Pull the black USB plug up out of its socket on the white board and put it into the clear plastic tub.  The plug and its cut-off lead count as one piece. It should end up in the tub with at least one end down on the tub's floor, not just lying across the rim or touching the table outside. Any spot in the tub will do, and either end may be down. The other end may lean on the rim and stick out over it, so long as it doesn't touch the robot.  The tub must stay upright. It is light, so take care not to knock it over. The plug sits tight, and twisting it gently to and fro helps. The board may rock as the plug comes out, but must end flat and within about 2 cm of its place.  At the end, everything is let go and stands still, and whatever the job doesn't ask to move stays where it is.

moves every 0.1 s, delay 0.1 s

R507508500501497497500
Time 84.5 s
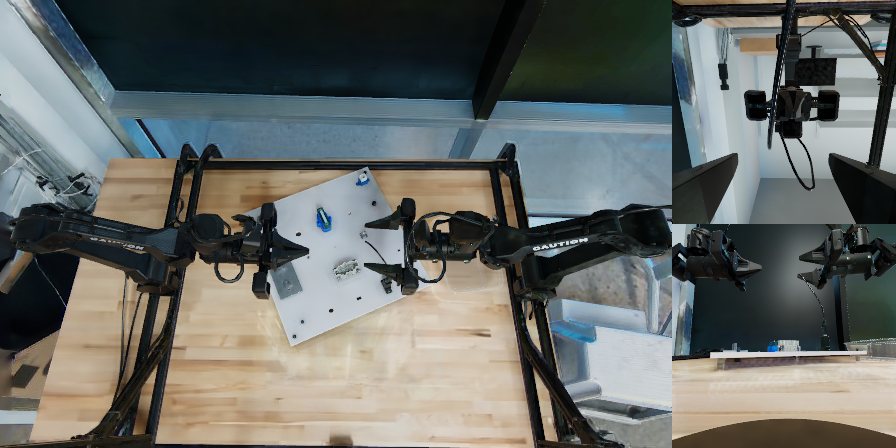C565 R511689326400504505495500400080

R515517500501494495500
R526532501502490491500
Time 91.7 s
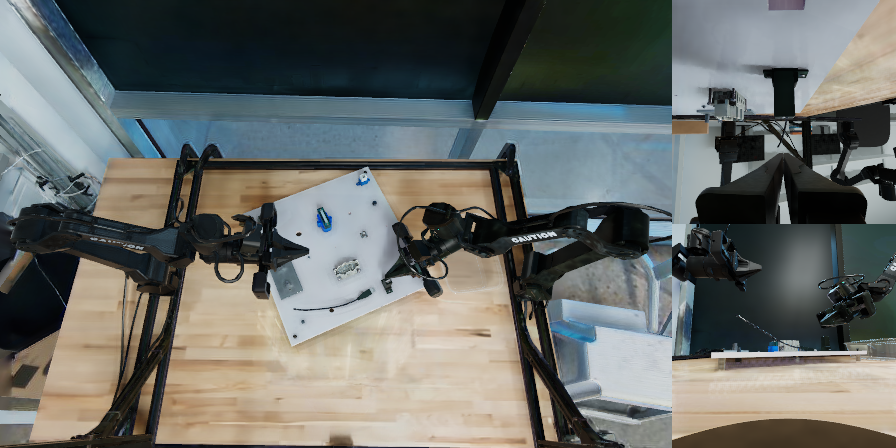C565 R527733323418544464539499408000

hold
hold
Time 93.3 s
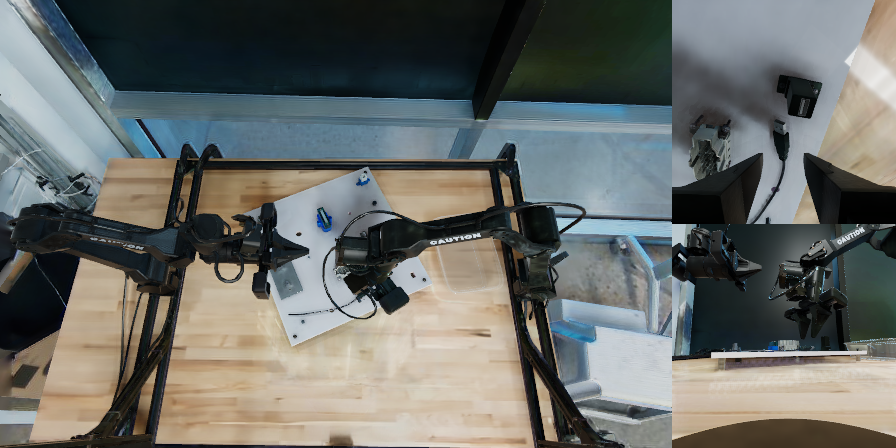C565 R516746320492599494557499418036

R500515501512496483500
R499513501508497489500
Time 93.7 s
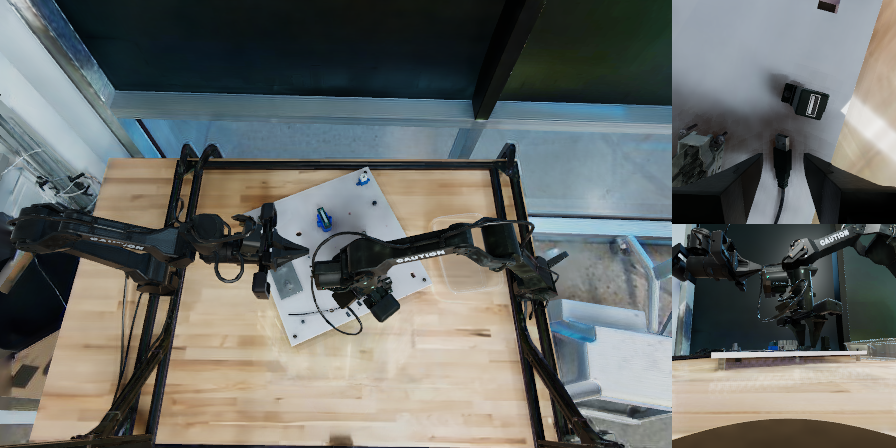C565 R517752320509599506561499420036

R500506500
R500503501
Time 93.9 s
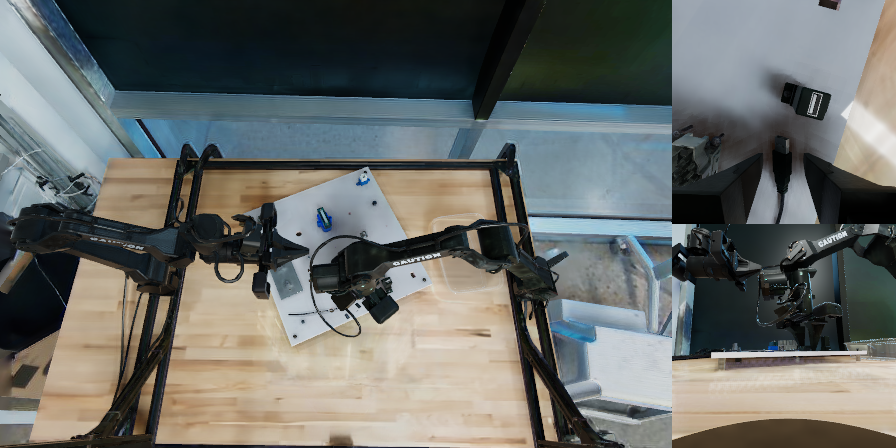C565 R517753320510599507560500420036

R501503500
R501503500
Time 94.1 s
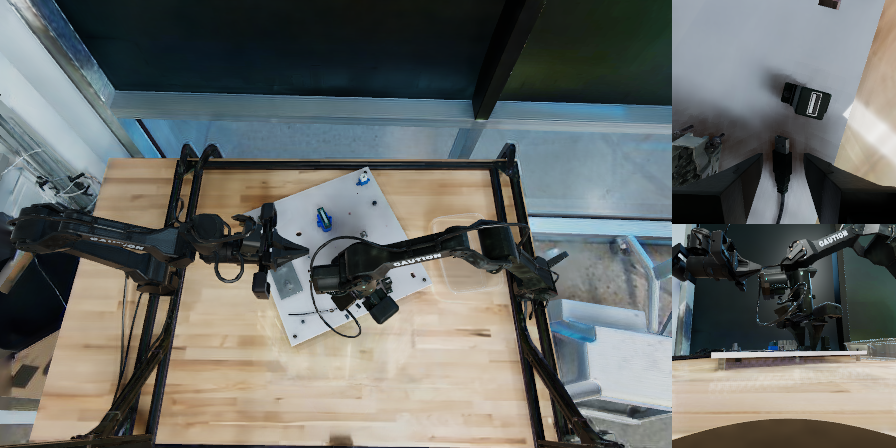C565 R517753320510599507560500420036

R500502500
hold
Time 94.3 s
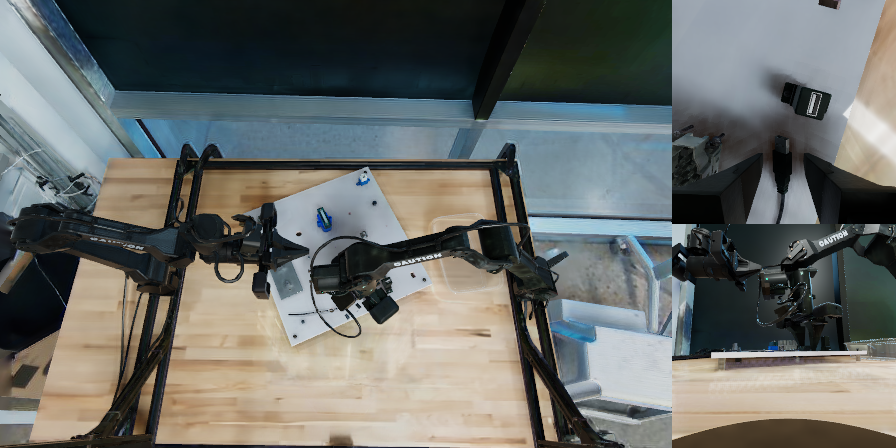C565 R517753320510599507560500420036

R500502500
R500502500
hold
R501502500
R500502500
R500501500500499499488
R499498500500499499488
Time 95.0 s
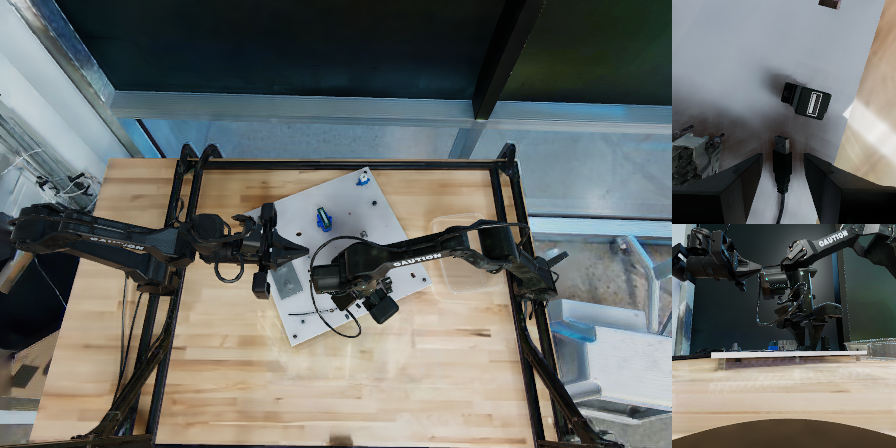C565 R516753320510599507560500420032

R499499500500500500468
R500499500500500500475
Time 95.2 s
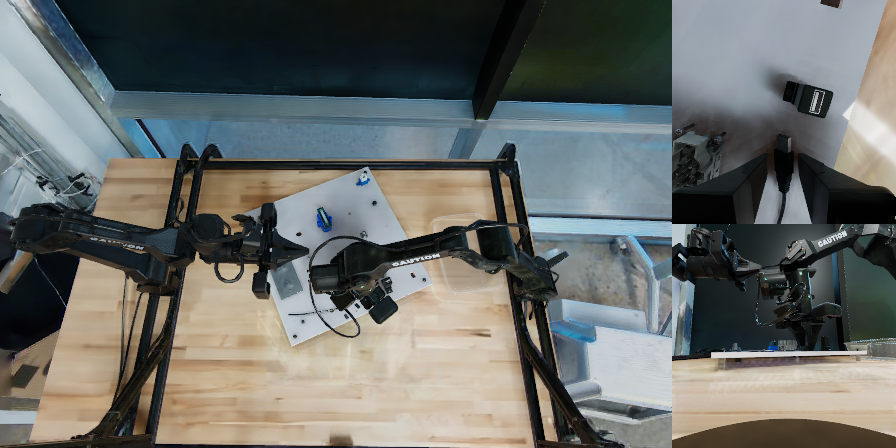C565 R516752320510599507560500420016

R500500500499500500485
R500500500500500500485
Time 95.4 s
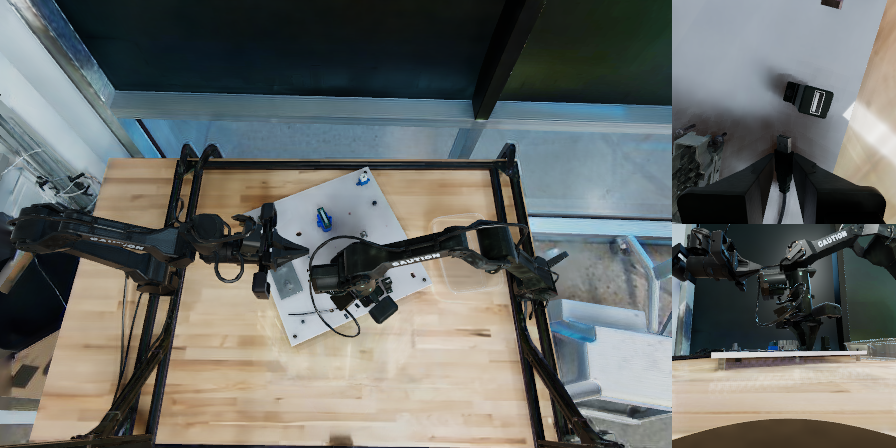C565 R516753320510599507560500420016

R500500500500500500485
hold
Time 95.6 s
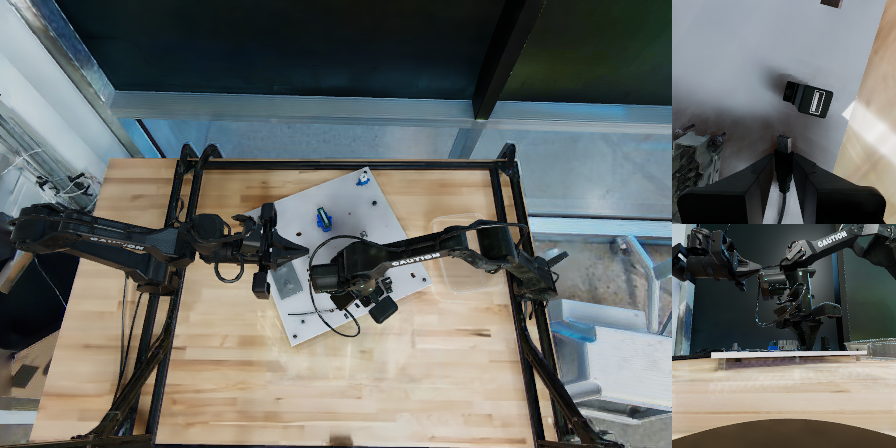C565 R516753320510599507560500420016

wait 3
R500494500499500501490
R500488501
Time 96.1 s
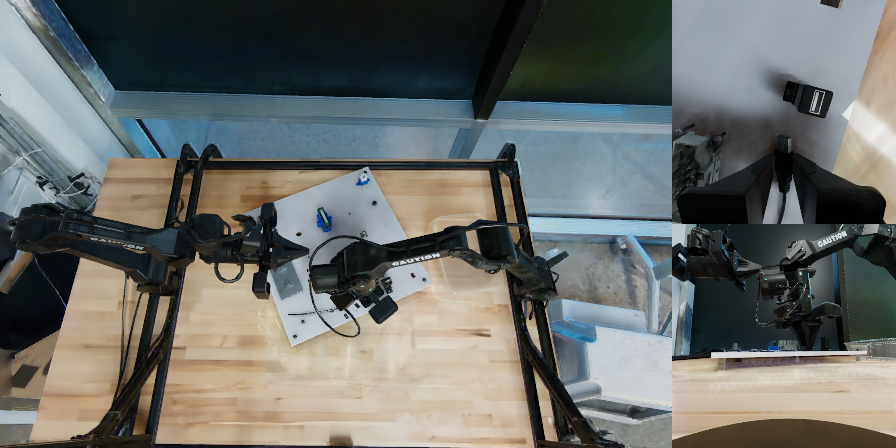C565 R516752320510599507560500420016

R499490500
R500496499
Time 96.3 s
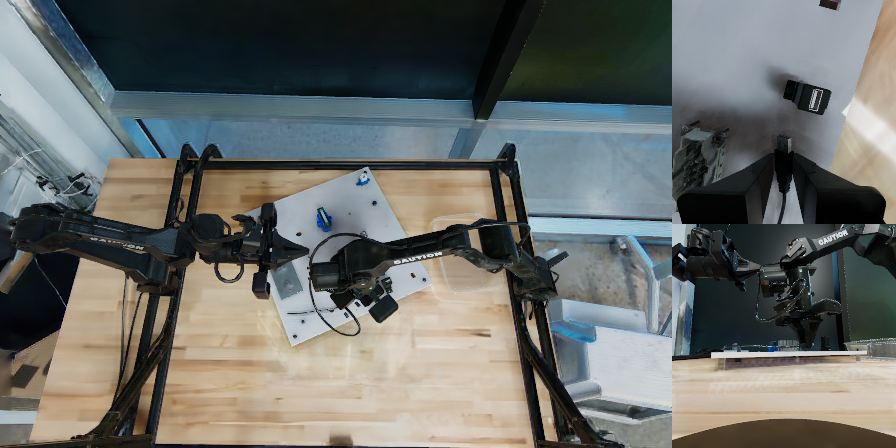C565 R516750320510599506560499420016

hold
hold
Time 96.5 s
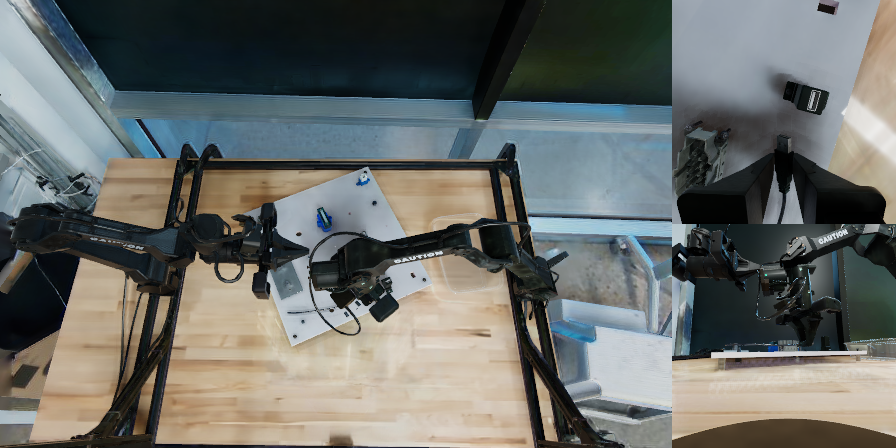C565 R516750320509599506560499420016

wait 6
R503495495498500503490
R506490491495500506490
R514481487493503510490
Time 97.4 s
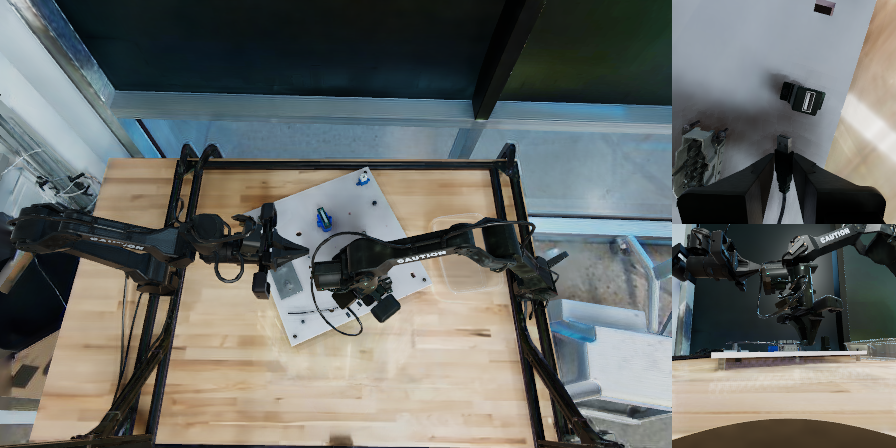C565 R517748318505600503561499420016

R522474486491506512490
R533470490491512513490
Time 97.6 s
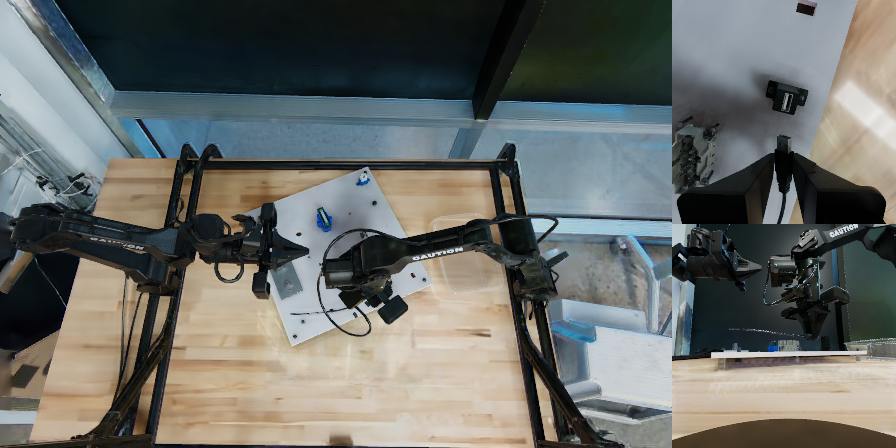C565 R521742315497600498557500418016

R539469496492517513490
R544472504494522513490
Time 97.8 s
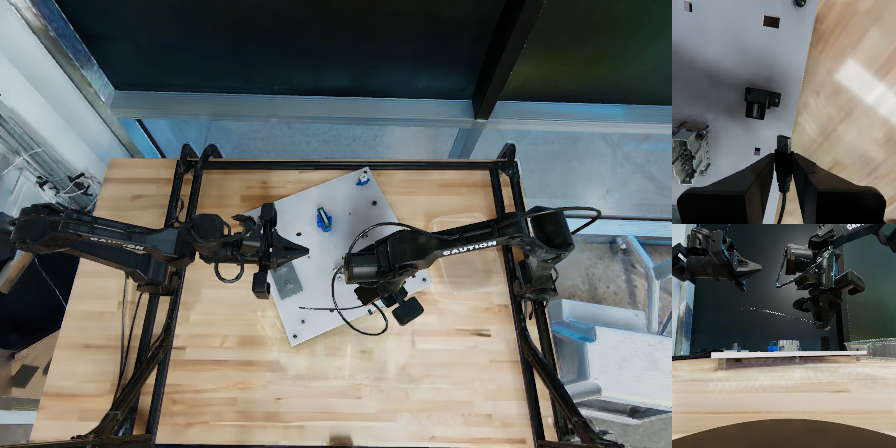C565 R529735314487599493548500412016

R546476510495525512490
R548482515496526509490
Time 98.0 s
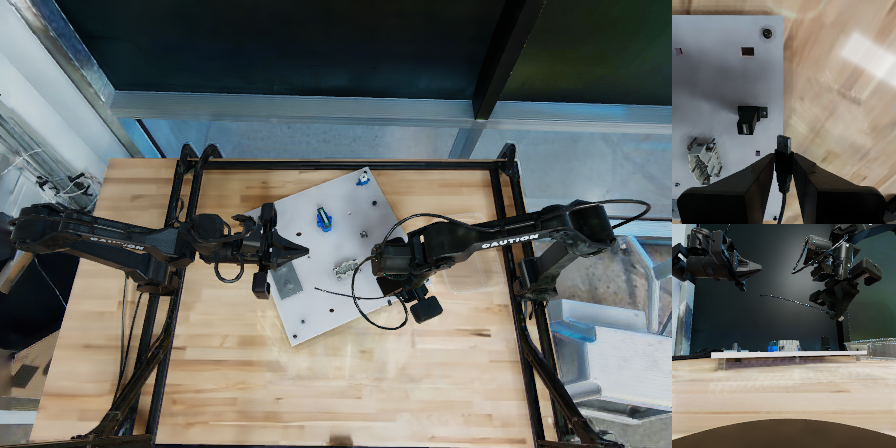C565 R538730315477597493532500405016

R549487519498526506490
R549494523499527503490
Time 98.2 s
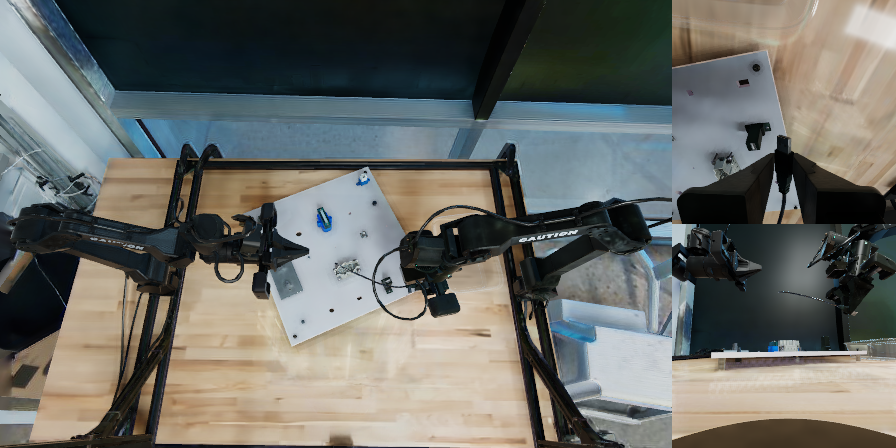C565 R547727319471596496515500401016

R549499524500527501490
R547508526500527500490
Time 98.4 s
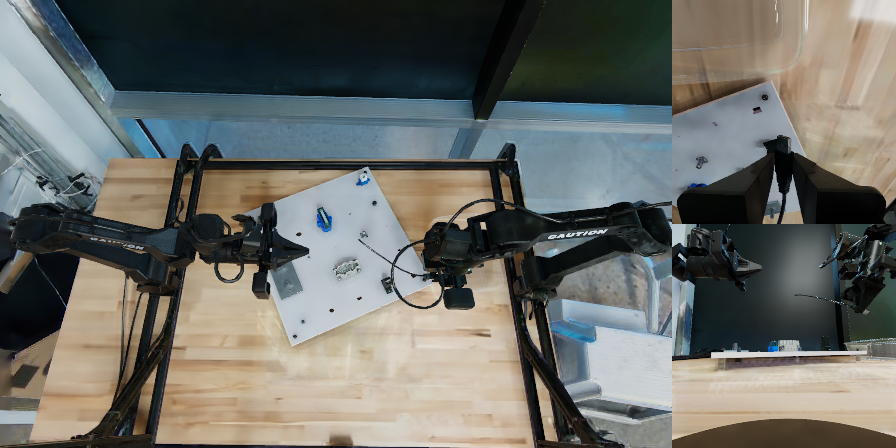C565 R557726324470595502496500400016

R546515526500526500490
R540527525500526500490
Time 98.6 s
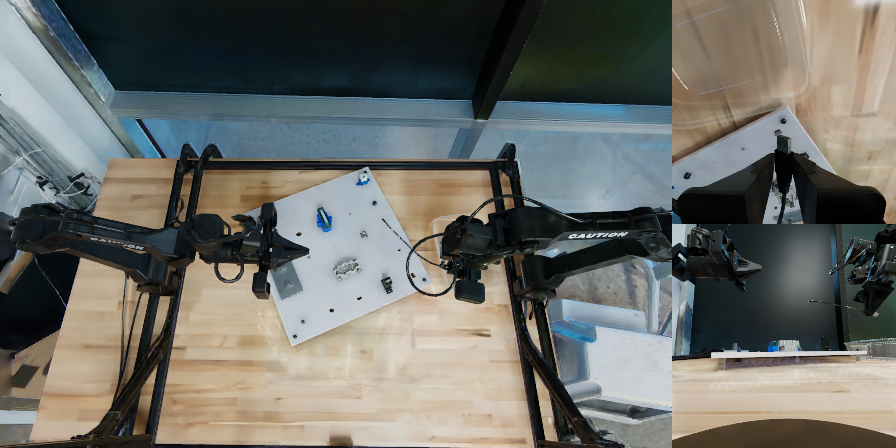C565 R566729329471595507477500403016

R535534522500526500490
R526539516500525500490
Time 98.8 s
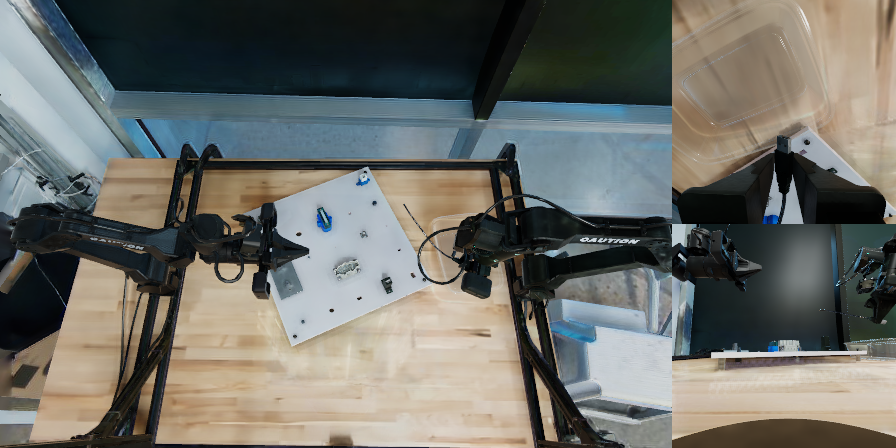C565 R573735334473595512461501408016

R518539512500523500490
R510536507500518500490
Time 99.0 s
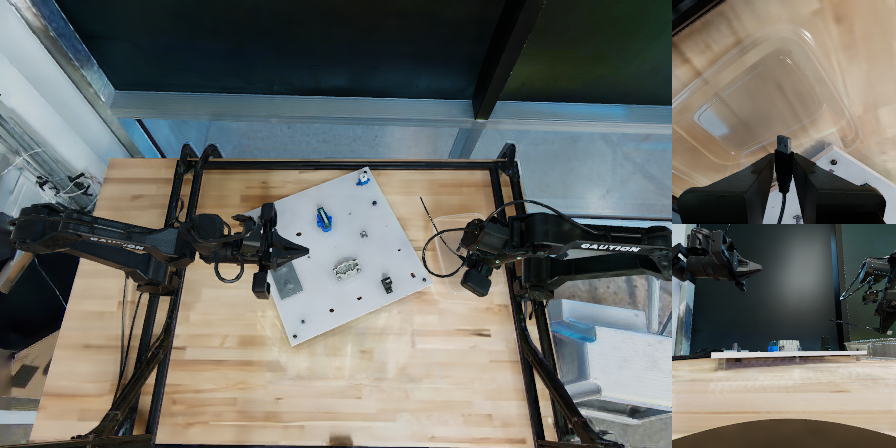C565 R577743336476596517446501416016

R505531505500514501490
R502524502500508501490
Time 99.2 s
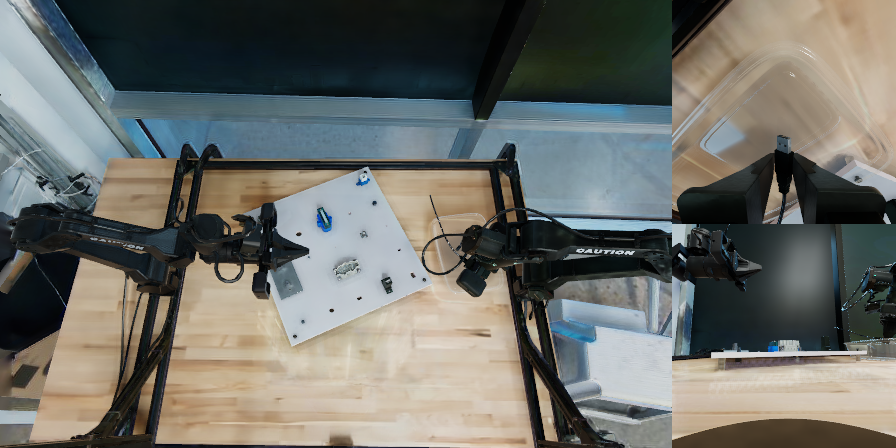C565 R578749337477595519438501421016

R501518501500505500490
R501511500
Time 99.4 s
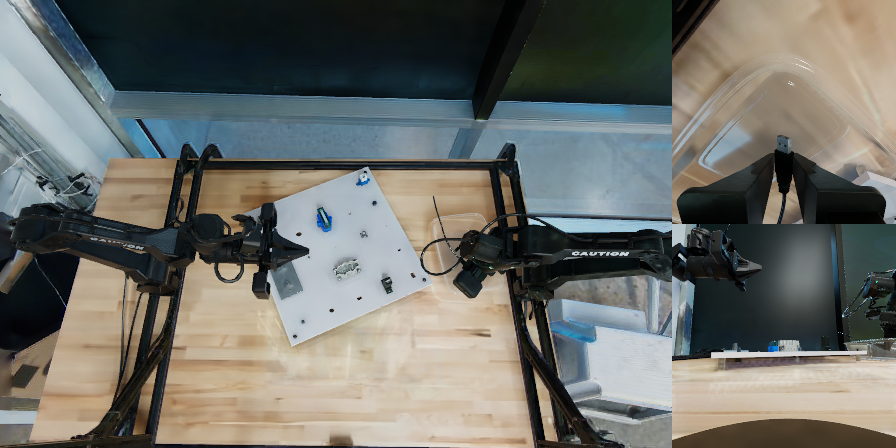C565 R579753337477595520436501423016

R500506501
R500503501
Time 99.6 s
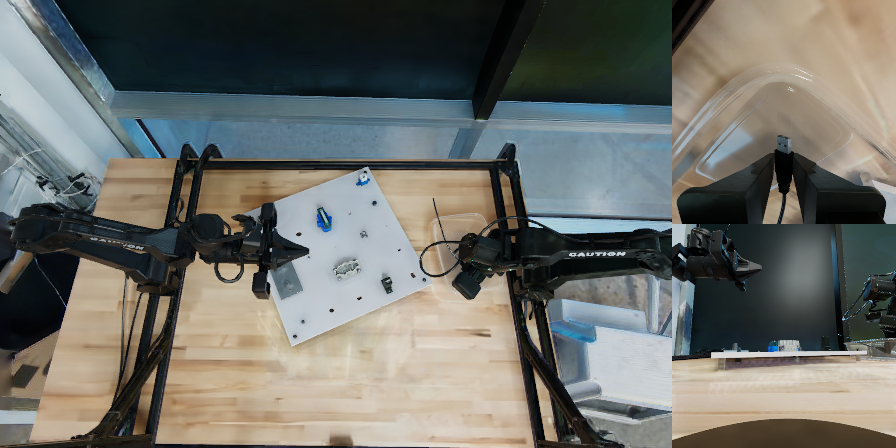C565 R579755337478595521435501424016

hold
hold
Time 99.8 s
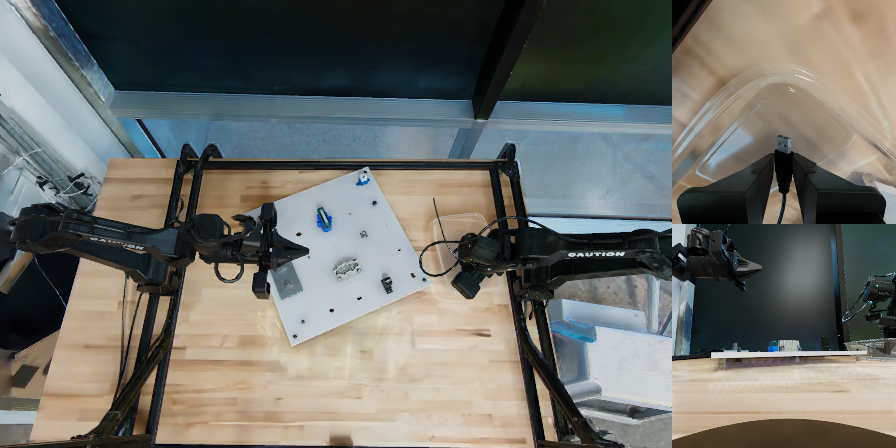C565 R579755338478595521435501424016

hold
R500504499499500499490
R500508499498500498490
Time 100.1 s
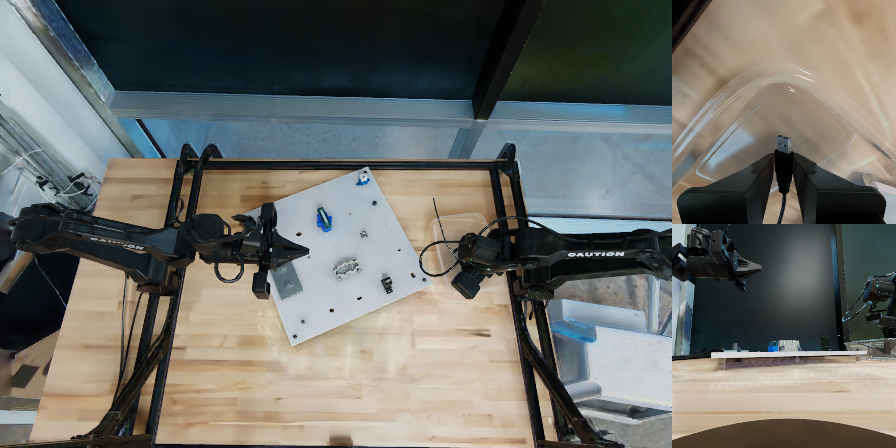C565 R579755338478595521435501424016

R500506500499500498521
R500502500500500499521
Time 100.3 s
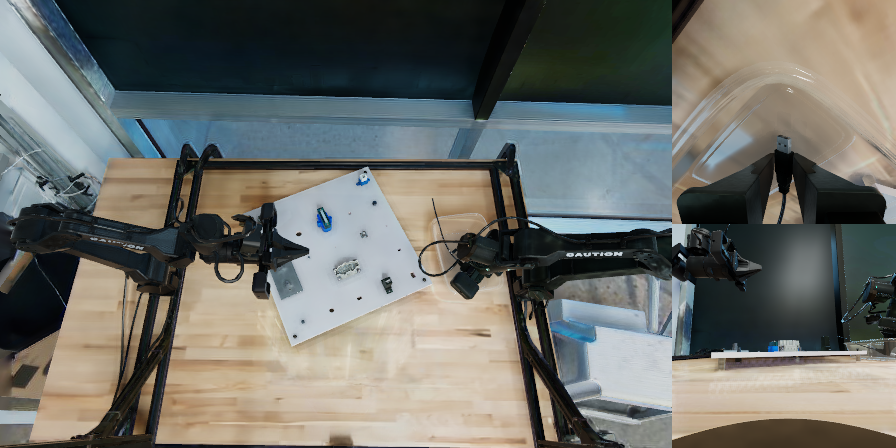C565 R579757337479596519435501424018

R500500500500500500518
hold
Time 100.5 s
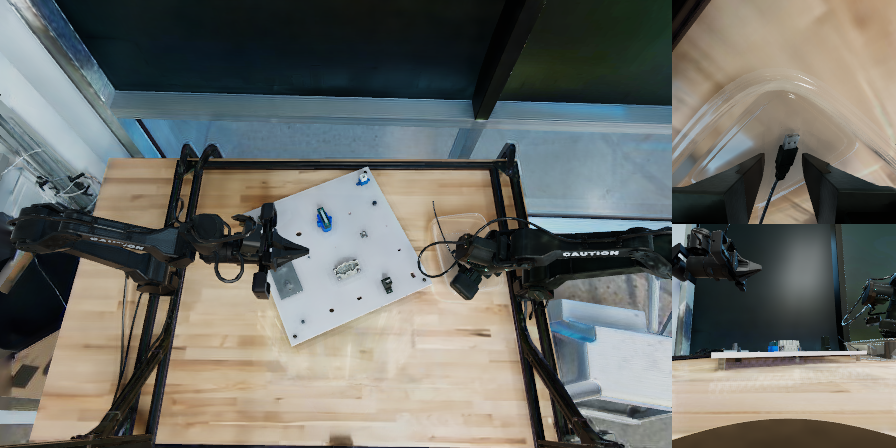C565 R579757337480596519435502424035

hold
hold
